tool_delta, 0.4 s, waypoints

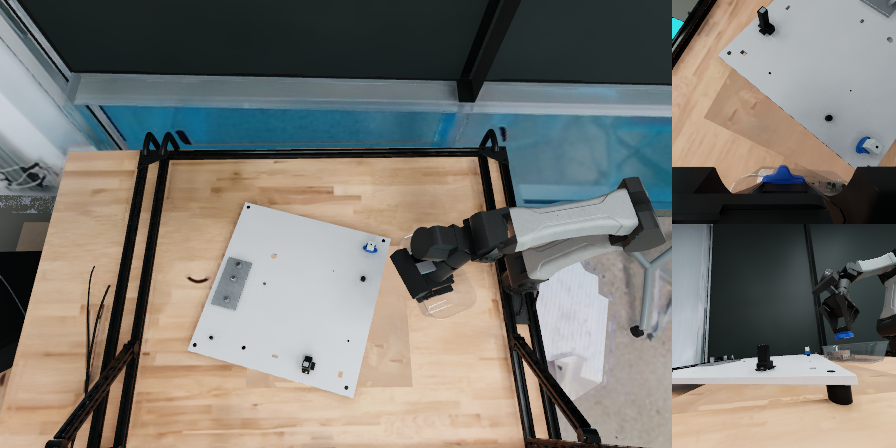R 197 941 269, -44 87 -22, -42 1 91, 45. Camera 1057, 1 92 40, 100 -1 0

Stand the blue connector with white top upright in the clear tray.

R457470513505501493489
